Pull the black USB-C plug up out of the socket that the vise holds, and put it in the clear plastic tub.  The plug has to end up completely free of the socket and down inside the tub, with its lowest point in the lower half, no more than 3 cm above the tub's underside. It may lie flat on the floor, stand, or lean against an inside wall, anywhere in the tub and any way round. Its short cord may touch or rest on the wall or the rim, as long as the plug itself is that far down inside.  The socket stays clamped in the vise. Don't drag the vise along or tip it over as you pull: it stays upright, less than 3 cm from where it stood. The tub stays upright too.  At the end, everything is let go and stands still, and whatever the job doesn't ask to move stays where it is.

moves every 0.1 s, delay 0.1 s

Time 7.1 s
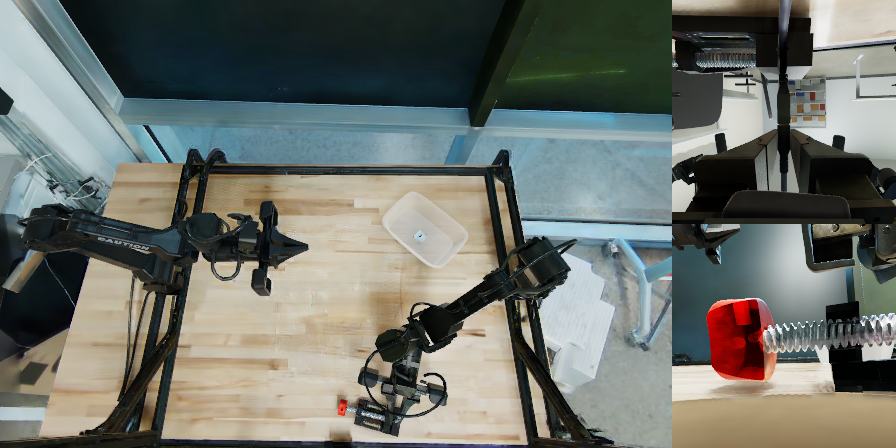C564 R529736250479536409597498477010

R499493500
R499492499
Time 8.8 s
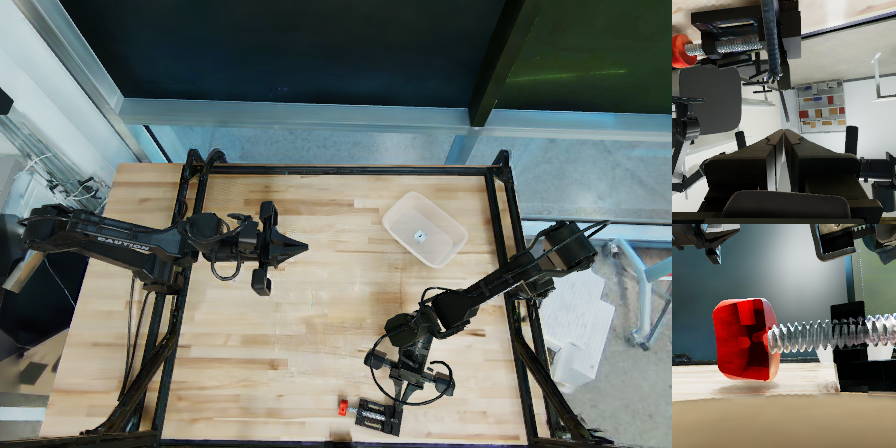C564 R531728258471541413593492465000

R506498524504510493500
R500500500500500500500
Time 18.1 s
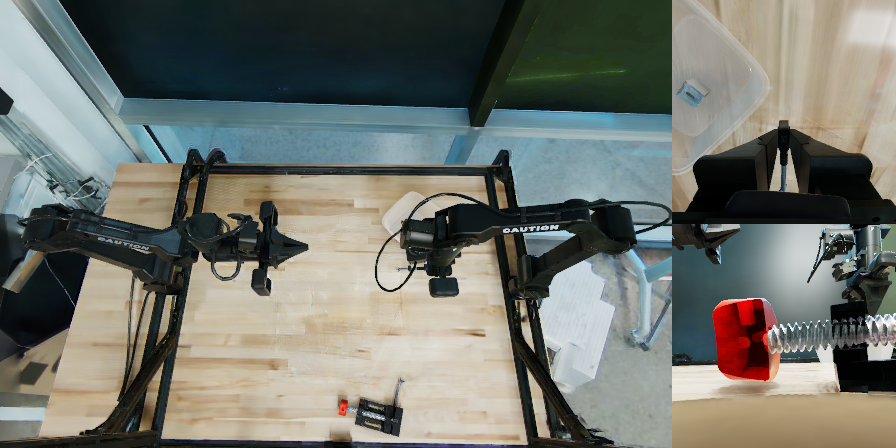C564 R556733339493600500500500400010

R507503519500512500491
R506503516500511500491
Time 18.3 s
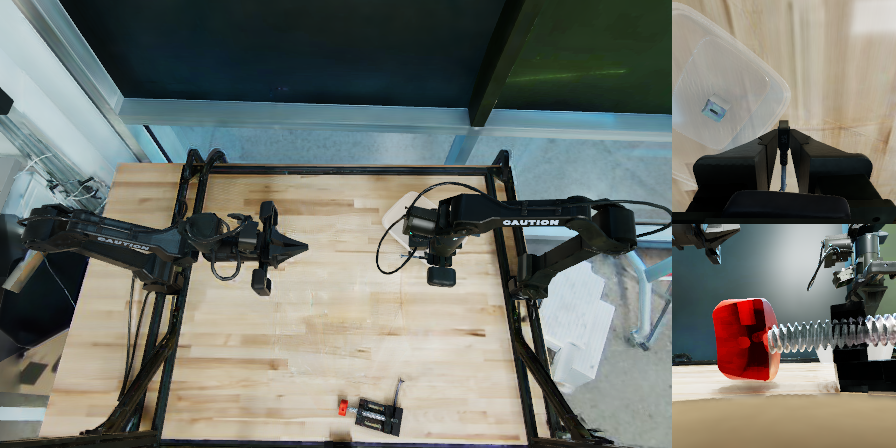C564 R558733345493600501488500401010

R506504518500512500491
R507504520500513500491
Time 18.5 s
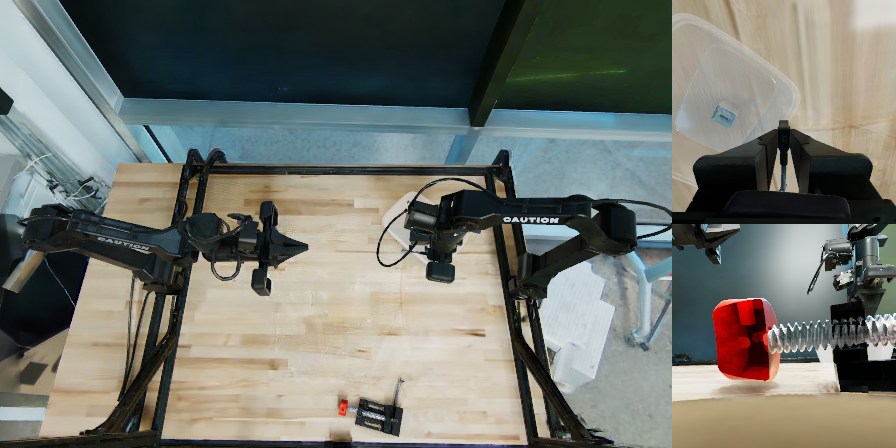C564 R559734348493600502481500402010

R504503511500507500491
R503504508500506500491
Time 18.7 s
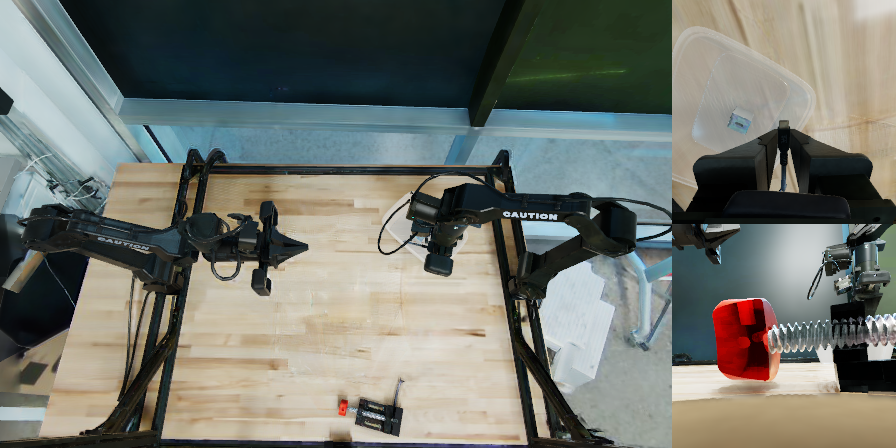C564 R561734351493600502473500404010

R503505509500506500491
R504505509500507500491
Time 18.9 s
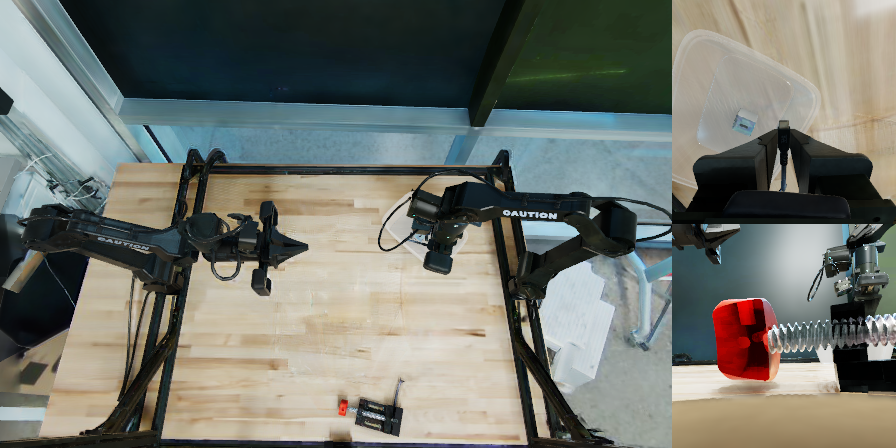C564 R561735353493600503469500405010

R503504507500505500491
R503504505500504500491
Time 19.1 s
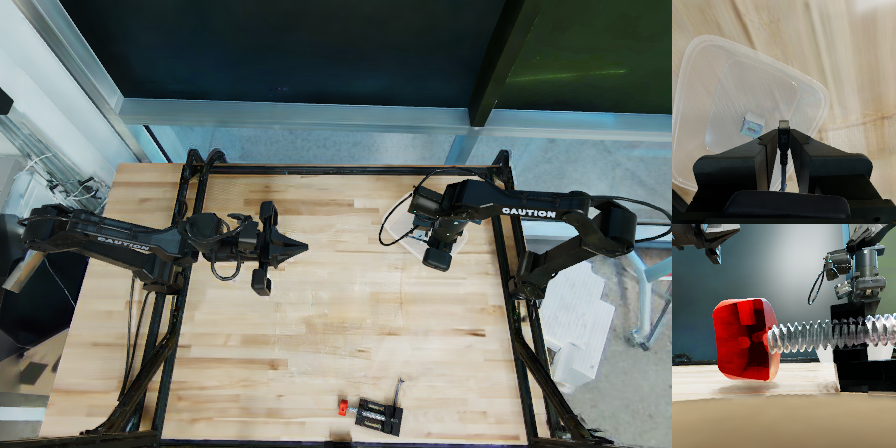C564 R562736354493600503465500406010

R502503505500504500491
R502504505499504500491
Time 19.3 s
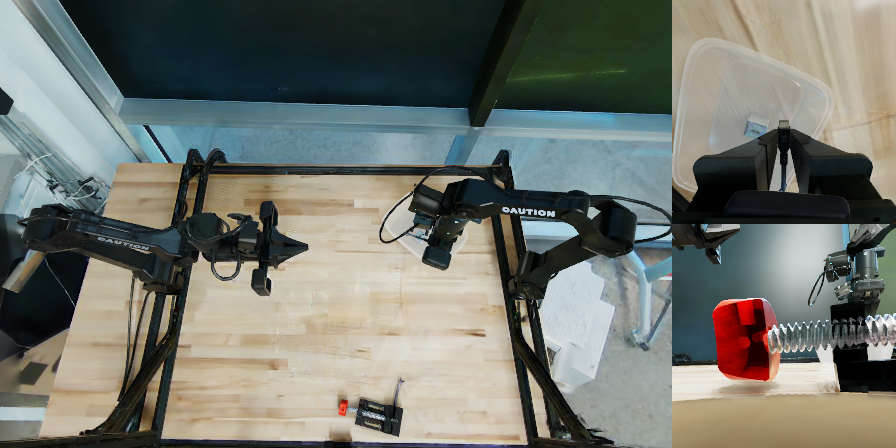C564 R562737355493600503463500407010

R502503505500504500491
R501503504500503500491
